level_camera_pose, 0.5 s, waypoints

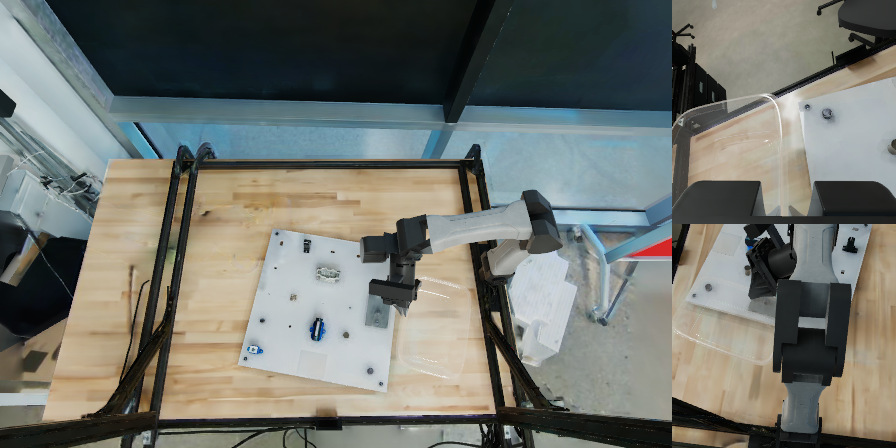R 183 923 173, 1 61 -79, -91 33 25, 5. Camera 1065, 2 92 40, 100 -2 0
R546731293501561421409533525005

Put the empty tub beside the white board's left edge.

R516724279451561438447535577000
